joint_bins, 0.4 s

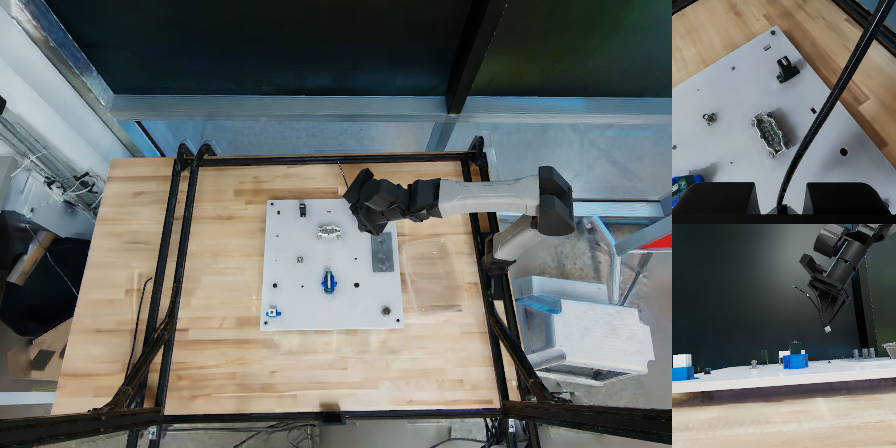R joints -11 87 65 -29 6 21, 369 -74 124, 59 -22 -78, -52 -84 -15, 6. Camera 439 317 1078, 0 -39 -92, -100 2 -1

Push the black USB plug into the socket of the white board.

118 147 135 159 111 94 0
